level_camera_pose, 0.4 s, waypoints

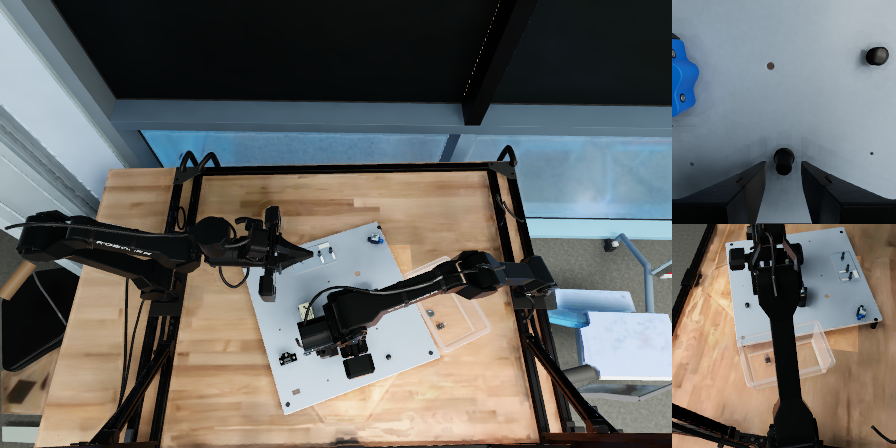R 32 991 194, 1 100 2, 25 1 -97, 25. Camera 1047, 0 90 44, 100 0 0
R508748299501600502525501403025

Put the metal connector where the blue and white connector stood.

R543734306480598493534500406025
